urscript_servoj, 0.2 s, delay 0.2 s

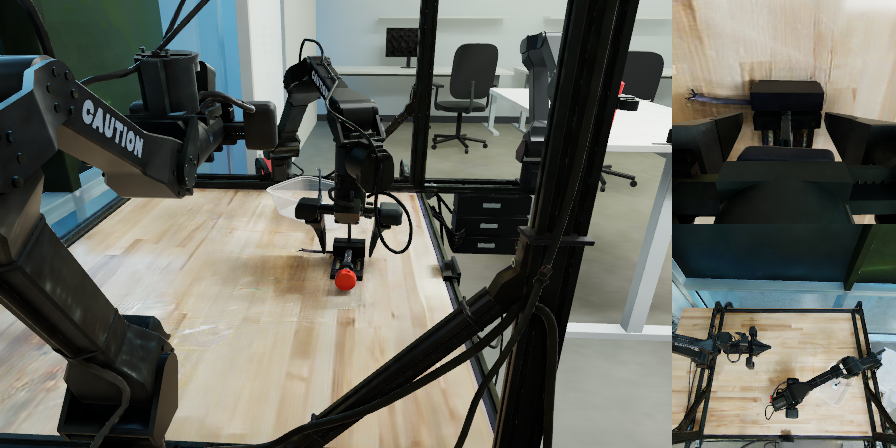R joints 24 140 119 -68 3 27, 441 184 28, 5 -3 -100, 5 100 -3, 79. Camera 1237 191 414, -92 -3 -39, -4 100 0
servoj([0.4125, 2.4404, 2.0781, -1.1804, 0.0530, 0.4655])
rq_move(2)

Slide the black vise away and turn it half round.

servoj([0.4123, 2.4438, 2.0741, -1.1737, 0.0508, 0.4652])
rq_move(114)
